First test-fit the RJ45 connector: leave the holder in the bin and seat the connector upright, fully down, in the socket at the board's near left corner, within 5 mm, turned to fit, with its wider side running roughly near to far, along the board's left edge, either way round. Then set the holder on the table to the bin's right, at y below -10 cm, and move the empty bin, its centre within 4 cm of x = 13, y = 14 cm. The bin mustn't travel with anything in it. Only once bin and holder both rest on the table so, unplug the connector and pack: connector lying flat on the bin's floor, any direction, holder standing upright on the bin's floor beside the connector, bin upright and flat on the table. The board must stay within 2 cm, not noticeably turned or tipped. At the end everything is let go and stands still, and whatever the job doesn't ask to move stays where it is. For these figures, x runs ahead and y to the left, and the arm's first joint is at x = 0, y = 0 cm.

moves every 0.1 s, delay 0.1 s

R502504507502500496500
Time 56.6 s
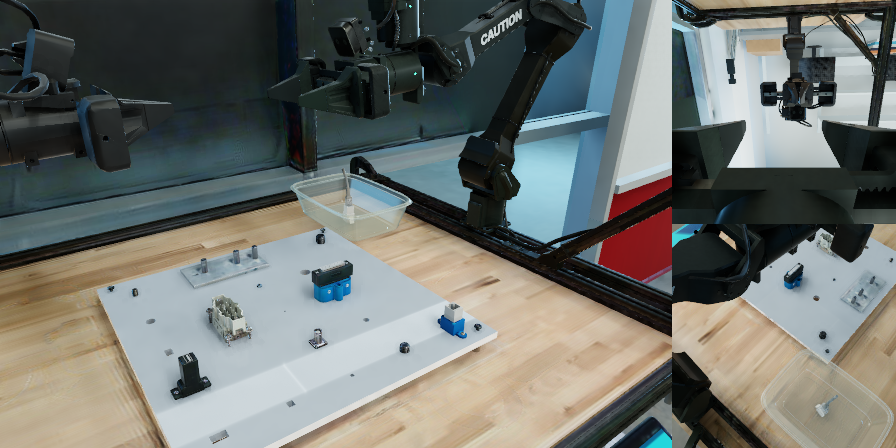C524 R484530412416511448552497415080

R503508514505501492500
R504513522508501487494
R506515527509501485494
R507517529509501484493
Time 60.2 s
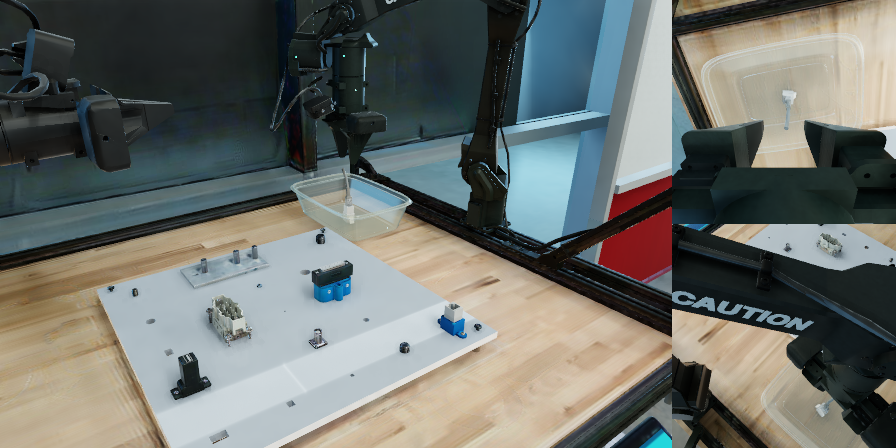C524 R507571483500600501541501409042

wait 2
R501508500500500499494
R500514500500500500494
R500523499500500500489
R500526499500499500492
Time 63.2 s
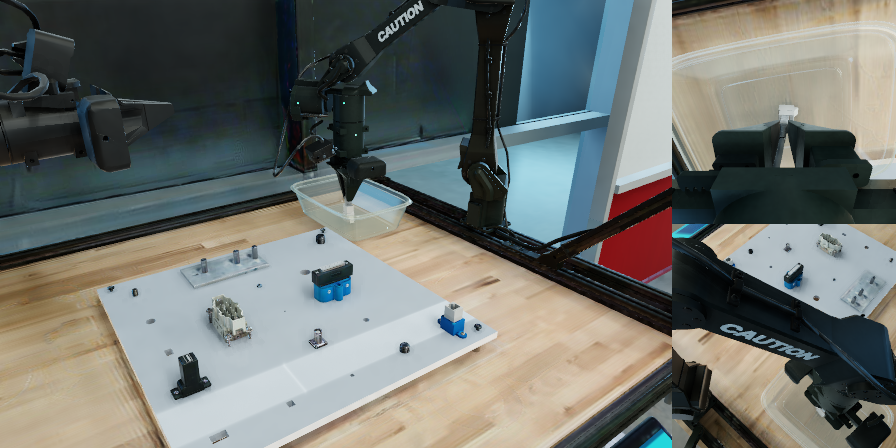C524 R507590482501600501542501409008

R500486500
R500481500
R503473492
R506469484
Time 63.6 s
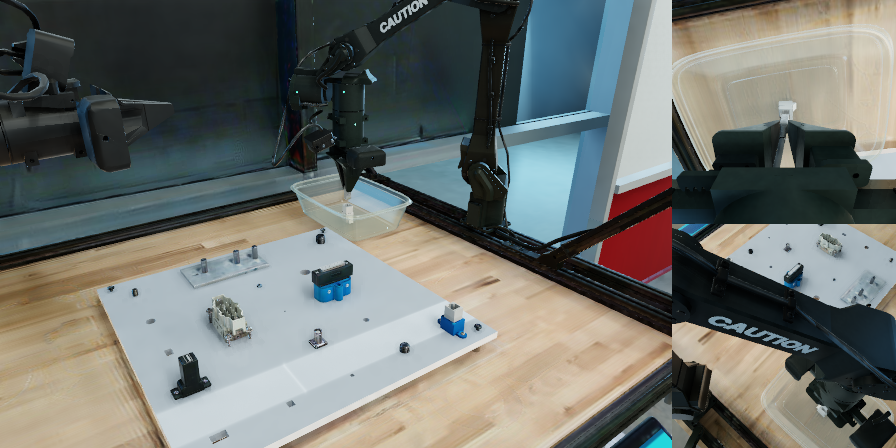C524 R507583482501600501542501409008

R508480473501499500493
R509492467
R510499464501498500493
R507499479
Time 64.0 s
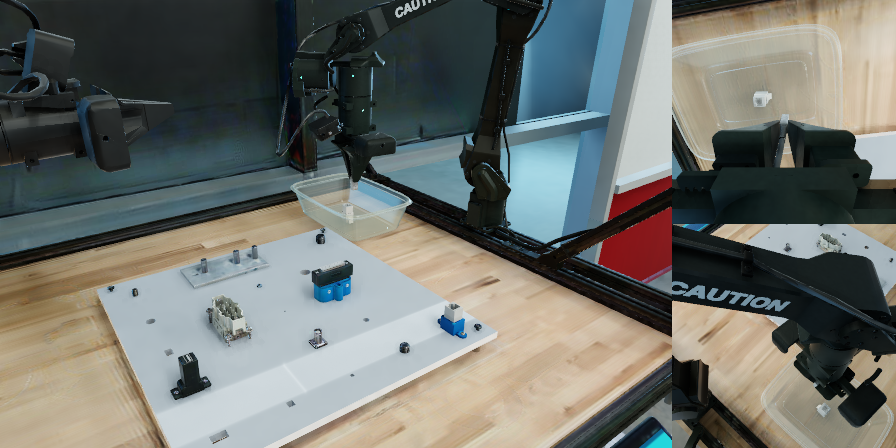C524 R511577469501600503543502410008

R507499480
R508498472501499500493
R510498463502498500493
R506499479
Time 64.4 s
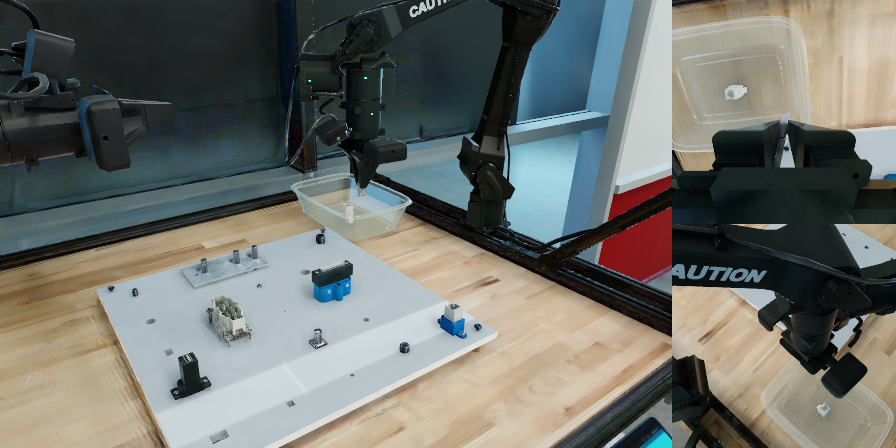C524 R514576459501600505545504411008

R507500479
R508499472501499500493
R511499463501498499493
R507498479
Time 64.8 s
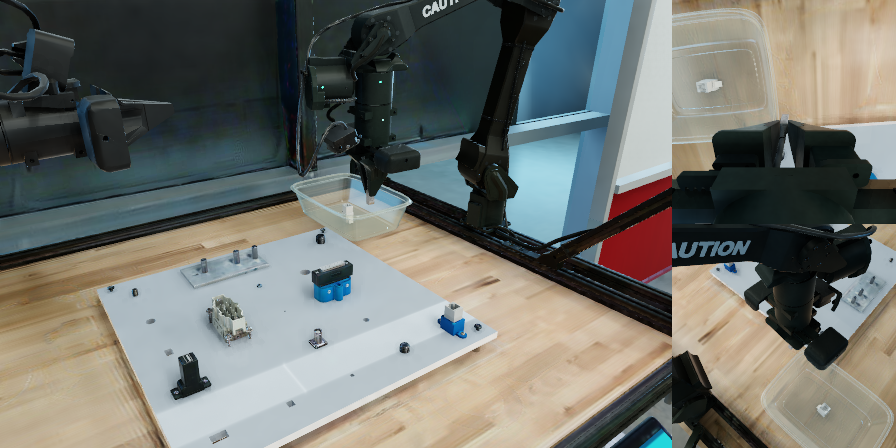C524 R517576448501600507547506412008

R506499479501499500493
R508500472
R510499463501498500493
R506499479
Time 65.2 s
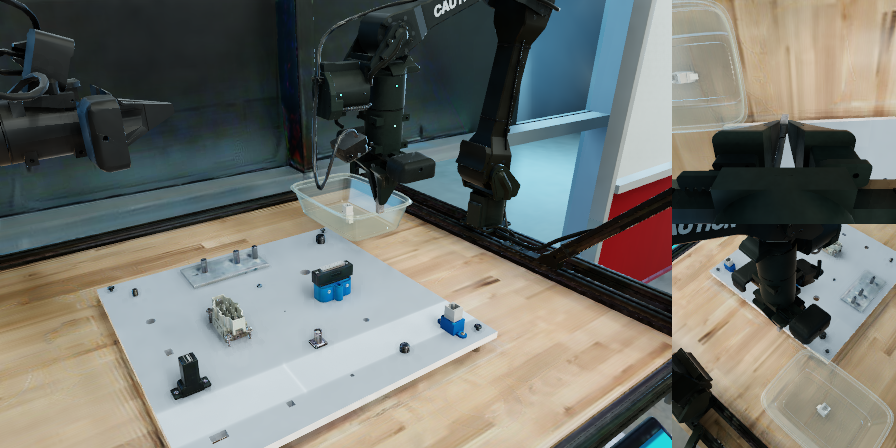C524 R520576437501600509548508413008

R506499479
R509500472501499500493
R511500463501498500493
R506500479
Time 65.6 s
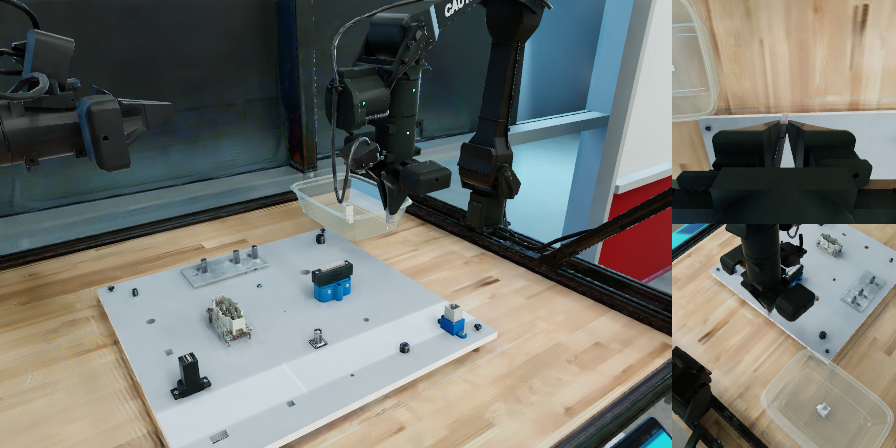C524 R523576426500599510550509414008

R506500479501499500493
R508500471
R511500464501499499493
R506500479
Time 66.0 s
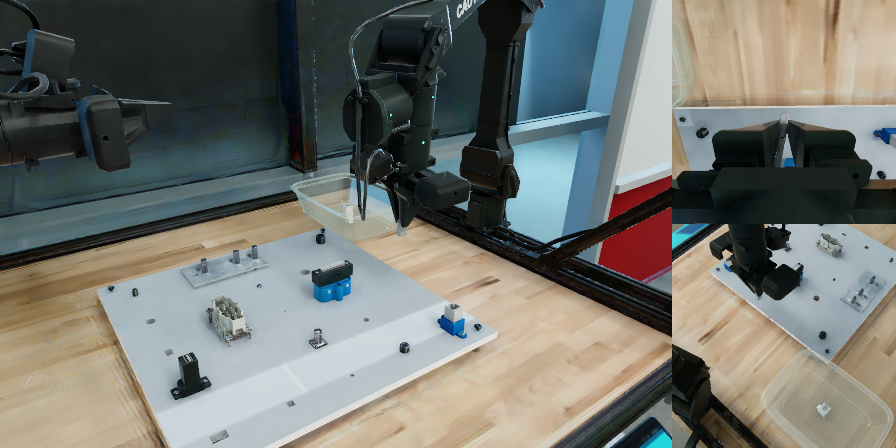C524 R526576416500599512551511415008

R507500478501499500493
R508500472502499500493
R510500464
R506500478
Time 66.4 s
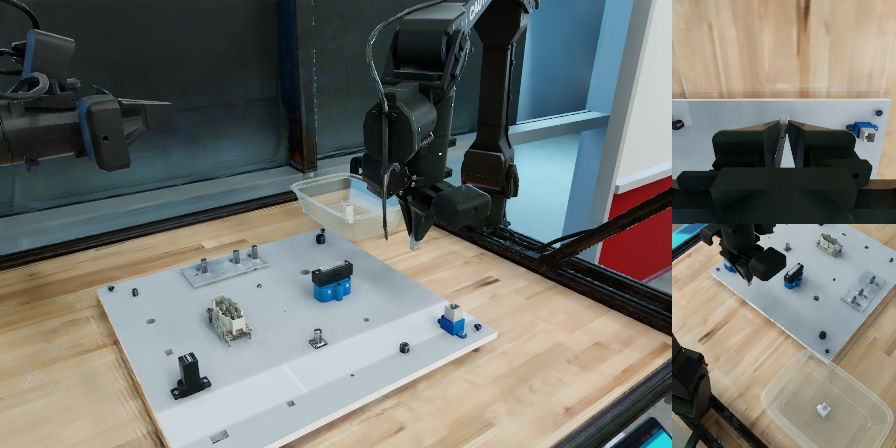C524 R529576405500599514552512416008

R507500478501499500493
R508500471
R510500466501498499493
R506501479
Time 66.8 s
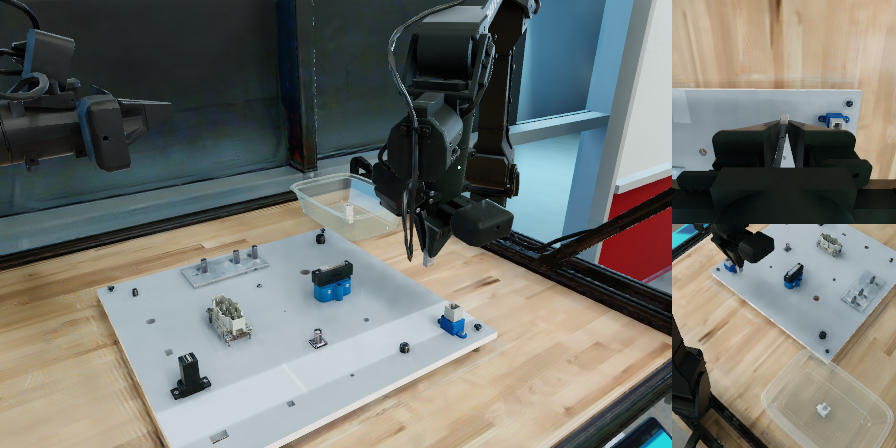C524 R532577394499599515554513417008

R505502483
R505502483
R505502482
R504502486501499500493
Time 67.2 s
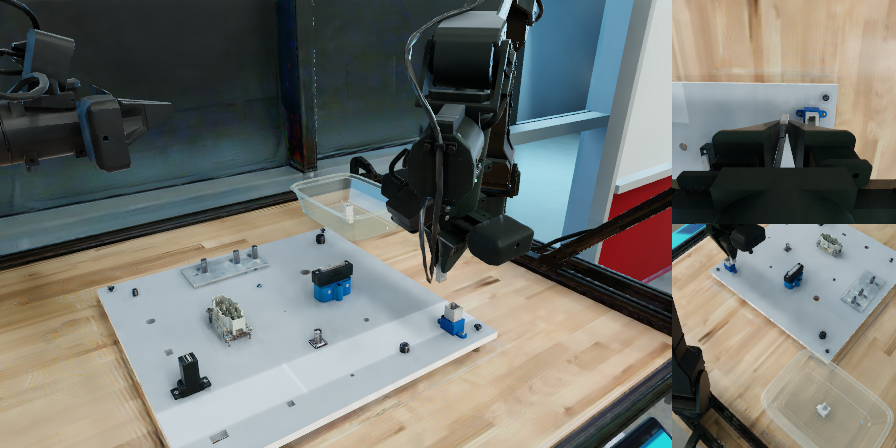C524 R534578387500599516555513417008

R503502488
R503501492
R502502494
R501503495
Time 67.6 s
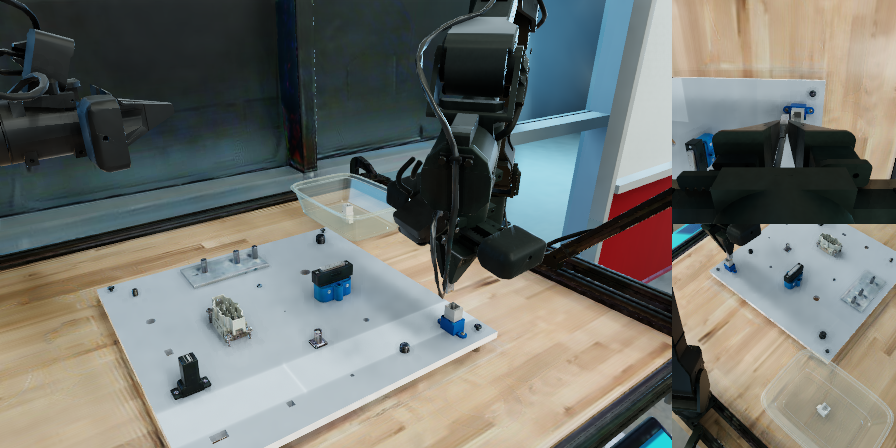C524 R535578384500599517555514418008

R501504495
R502503495
R502504495
R501503496
